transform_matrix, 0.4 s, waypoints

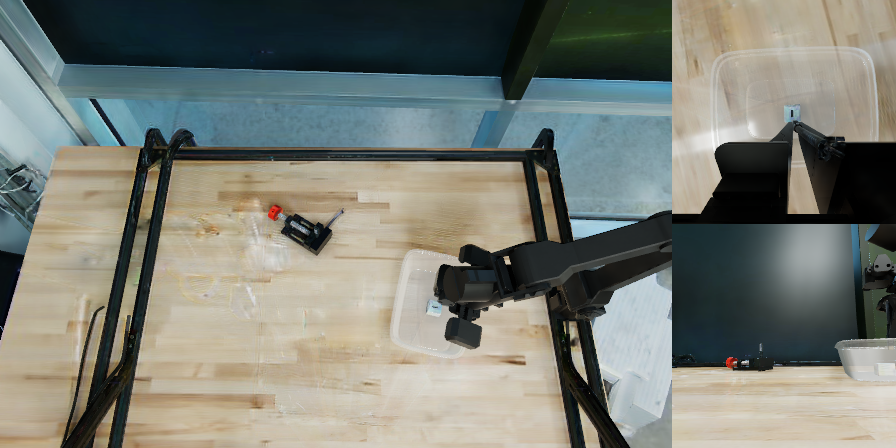R 259 13 78, 35 -9 -93, -25 -97 0, 5. Camera 474 304 1036, 1 -43 -90, -100 -1 0
matrix: 0.903 -0.252 0.349 0.259 -0.234 -0.968 -0.093 0.013 0.361 0.002 -0.932 0.078; gripper: 0.005

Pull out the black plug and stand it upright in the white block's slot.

matrix: 0.904 -0.244 0.352 0.262 -0.226 -0.970 -0.091 0.012 0.363 0.002 -0.932 0.075; gripper: 0.000
